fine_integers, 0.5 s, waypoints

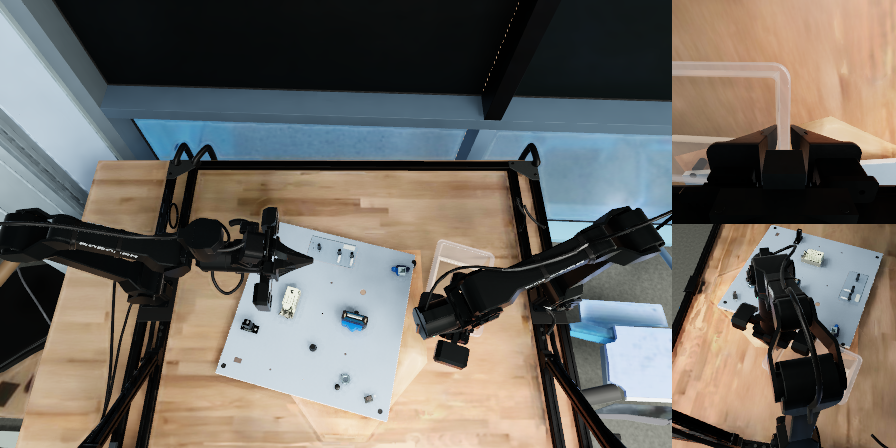R 237 86 84, 0 -1 -100, 29 96 -1, 12. Camera 470 309 1046, 2 -43 -90, -100 -2 -1
23732,8577,8384,-4556,-31080,97,1201

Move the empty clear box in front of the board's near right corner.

19423,-1804,7954,-1711,-31343,190,0
